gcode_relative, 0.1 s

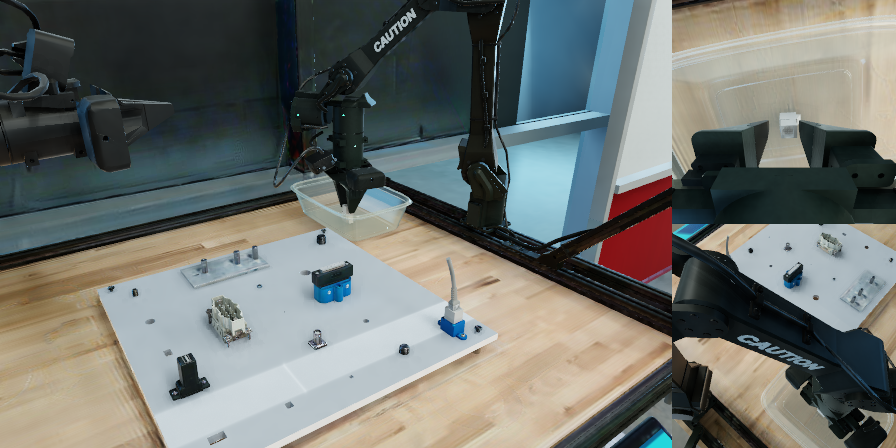R 154 -206 35, 0 0 -100, 16 99 0, 31. Camera 696 548 396, -52 -76 -40, -83 56 0

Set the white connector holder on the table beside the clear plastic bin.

G91 G1 X0.0 Y-0.2 Z-1.5 A0.0 B0.0 C0.0 S26.4
